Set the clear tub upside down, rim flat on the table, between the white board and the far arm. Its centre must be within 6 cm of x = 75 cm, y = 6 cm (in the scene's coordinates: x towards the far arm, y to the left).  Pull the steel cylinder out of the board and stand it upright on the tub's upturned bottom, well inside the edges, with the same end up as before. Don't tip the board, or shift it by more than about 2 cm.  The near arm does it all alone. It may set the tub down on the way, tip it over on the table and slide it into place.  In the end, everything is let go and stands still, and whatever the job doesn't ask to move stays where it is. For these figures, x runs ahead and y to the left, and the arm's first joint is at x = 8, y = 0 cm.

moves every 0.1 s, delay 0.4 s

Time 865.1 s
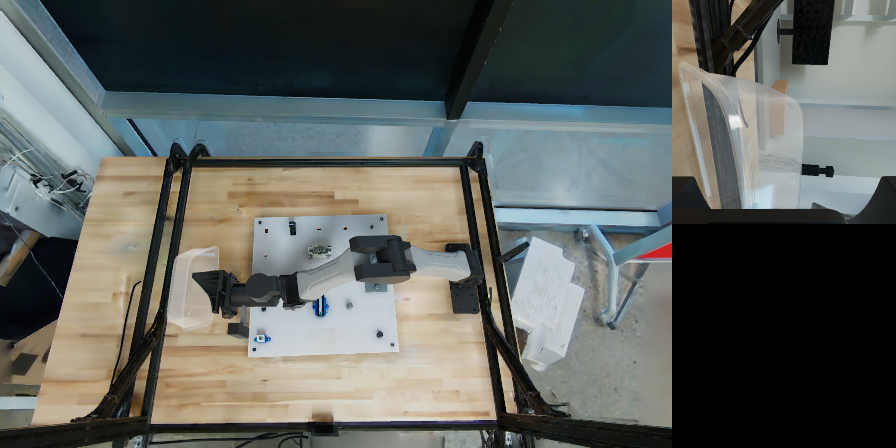C566 R417743314400509500491400498047

R512490497498500483508
R514490497498500483506
R515491497498501484500
R517493497498501485500
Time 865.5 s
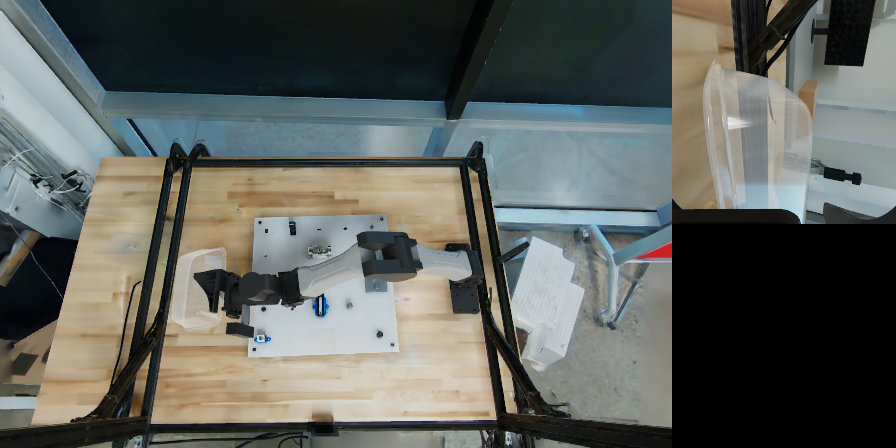C566 R419747314404527500473404497067

R518494498498501486500
R519494498498501487500
R518492498498501488500
R518488497498500491500
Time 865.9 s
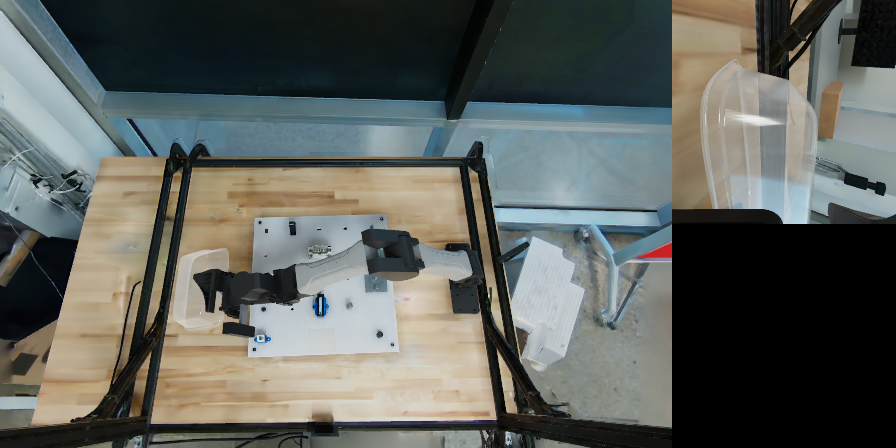C566 R420748314409541500459409497074

R518485497497500492500
R519484497497500494500
R520485497498501495500
R522486498498501495500
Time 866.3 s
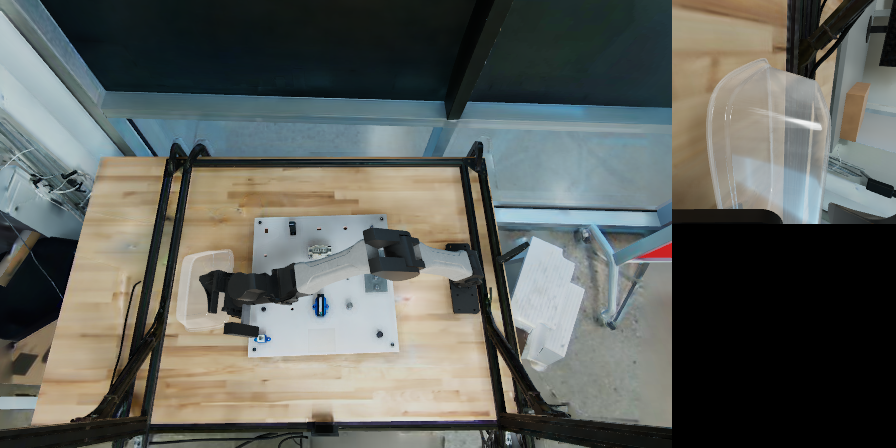C566 R423753314414552501448415498074

R526491499499501495500
R528492500499501495500
R527490499499501496500
R526482498498501499500
